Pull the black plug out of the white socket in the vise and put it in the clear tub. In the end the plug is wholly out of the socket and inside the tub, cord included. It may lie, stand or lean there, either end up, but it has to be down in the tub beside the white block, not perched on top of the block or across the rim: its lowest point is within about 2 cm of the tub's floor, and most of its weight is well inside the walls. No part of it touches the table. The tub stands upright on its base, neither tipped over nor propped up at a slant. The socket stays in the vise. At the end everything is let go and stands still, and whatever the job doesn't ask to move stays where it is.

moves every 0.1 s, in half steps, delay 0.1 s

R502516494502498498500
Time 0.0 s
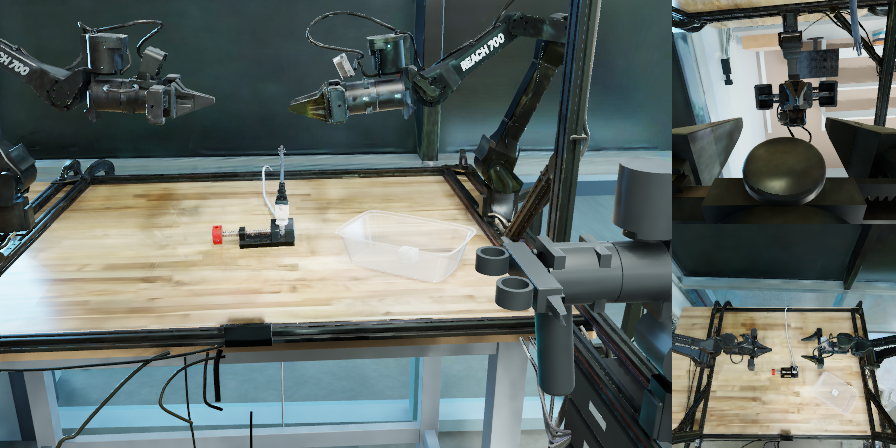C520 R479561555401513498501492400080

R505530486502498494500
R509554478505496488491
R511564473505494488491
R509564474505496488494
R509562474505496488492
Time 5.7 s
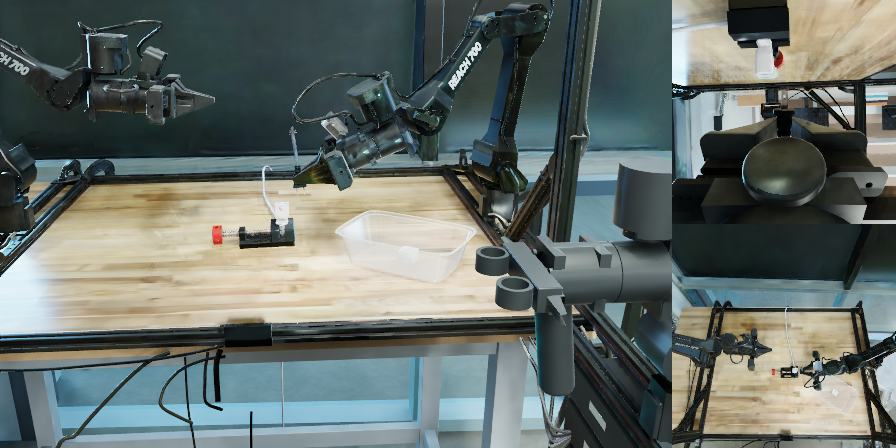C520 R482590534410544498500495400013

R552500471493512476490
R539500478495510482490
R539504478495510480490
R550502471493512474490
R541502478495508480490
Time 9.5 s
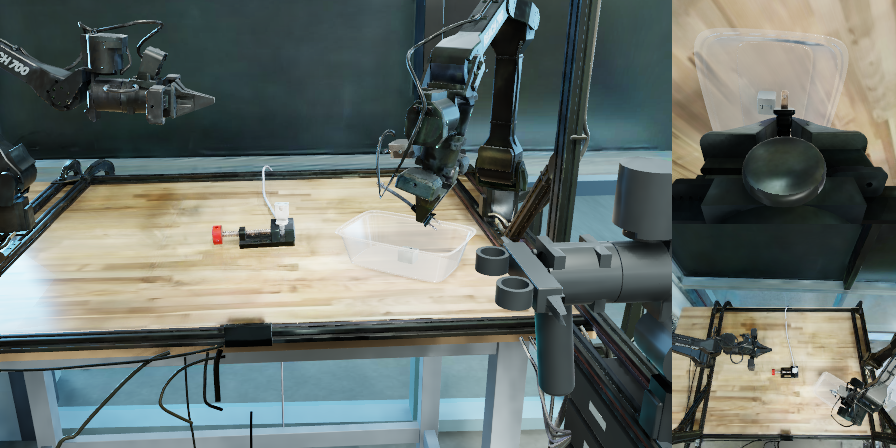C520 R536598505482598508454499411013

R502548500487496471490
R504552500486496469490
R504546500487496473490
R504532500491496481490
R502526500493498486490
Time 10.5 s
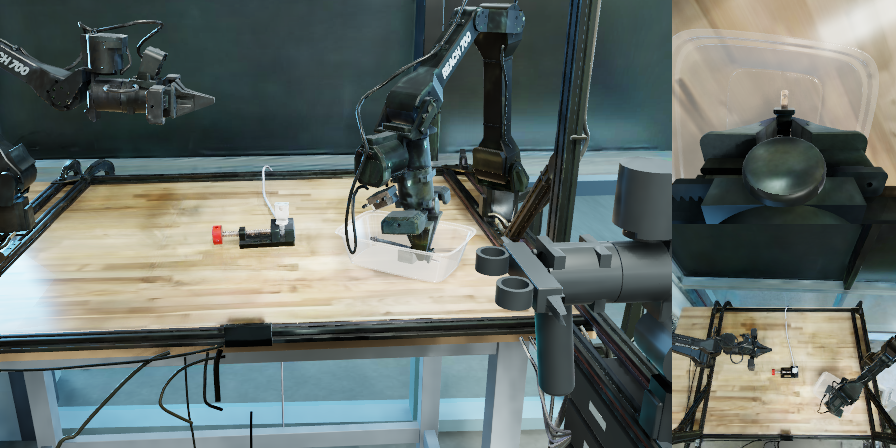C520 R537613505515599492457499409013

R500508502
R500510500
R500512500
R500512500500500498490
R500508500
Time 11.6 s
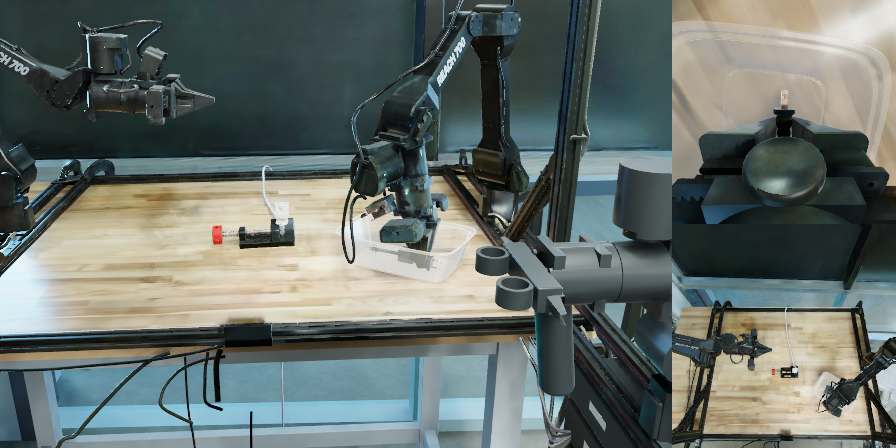C520 R537616505517598491458499409019

hold
hold
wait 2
R500486502
R500470500502500504500
R500440500504500508500
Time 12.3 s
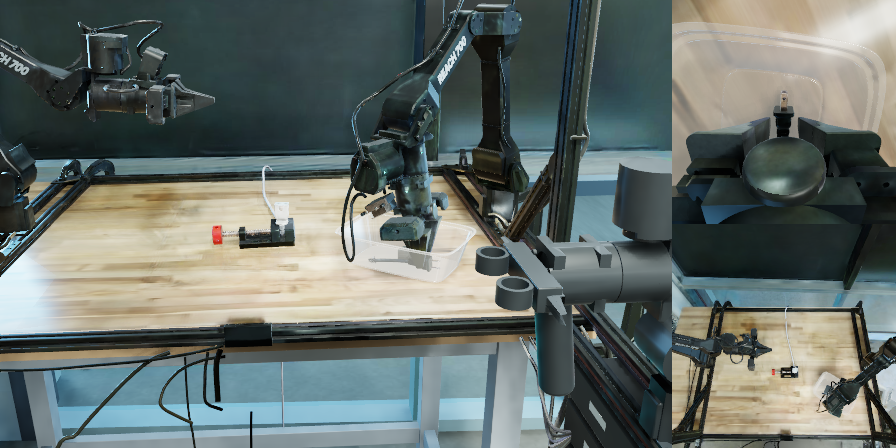C520 R537615504516598491458498409027

R500420502505500512500
R498408502507500518516
R500408502511502523516
R498426500509502519517
R498448502507500514509
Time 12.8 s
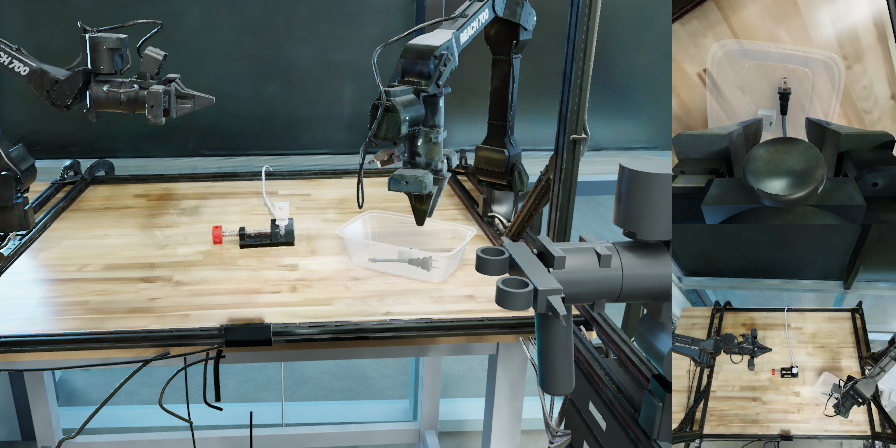C520 R537595505503600497458499409043

R498476500504500506505
R500492500
hold
hold
hold
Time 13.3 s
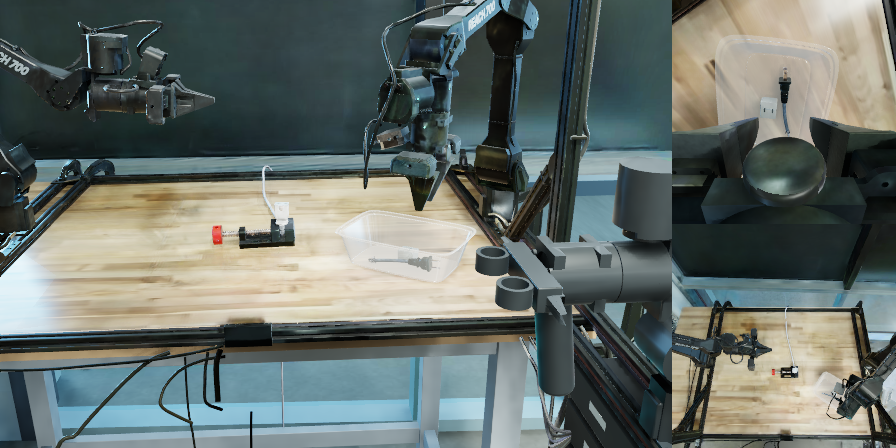C520 R537590505498600500458499409049

hold
hold
hold
hold
hold
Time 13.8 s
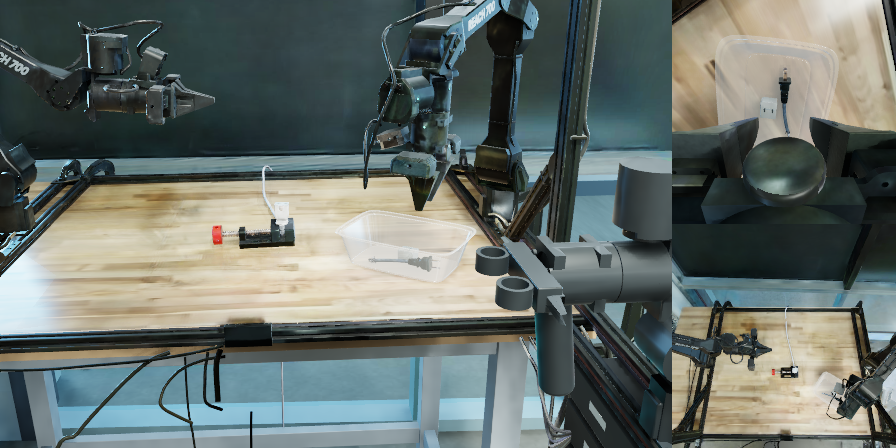C520 R537590505498600500458499409049

hold
hold
hold
hold
hold
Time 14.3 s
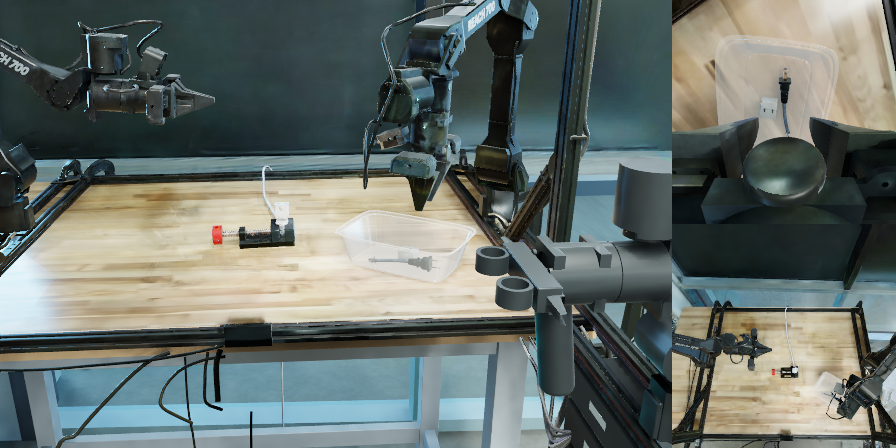C520 R537590505498600500458499409049

done
